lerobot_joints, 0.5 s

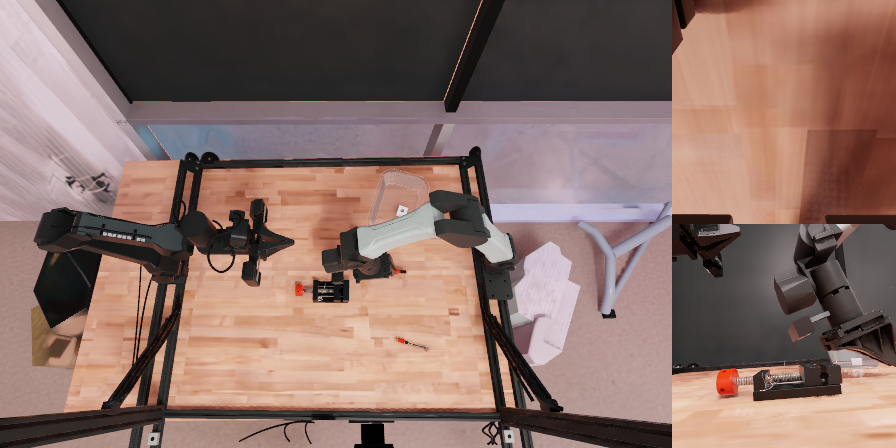R joints 3 127 87 -69 0 3, 279 18 29, -34 -2 -94, 1 -100 2, 8. Camera 447 319 1068, -1 -39 -92, -100 0 0
{"j1.pos": 3.3, "j2.pos": 127.2, "j3.pos": 86.6, "j4.pos": -69.4, "j5.pos": 0.1, "j6.pos": 2.9, "grip.pos": 10}

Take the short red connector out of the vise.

{"j1.pos": 2.8, "j2.pos": 129.6, "j3.pos": 85.6, "j4.pos": -68.1, "j5.pos": -0.6, "j6.pos": 2.2, "grip.pos": 0}
